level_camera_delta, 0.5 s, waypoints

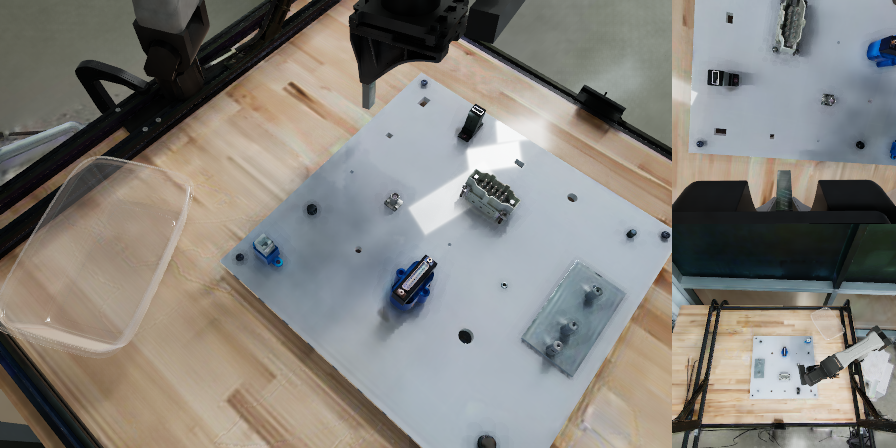R 37 406 399, 4 98 -20, -53 -15 -83, 13. Camera 534, 0 89 45, 100 0 0

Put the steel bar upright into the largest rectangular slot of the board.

R565500533490517495487
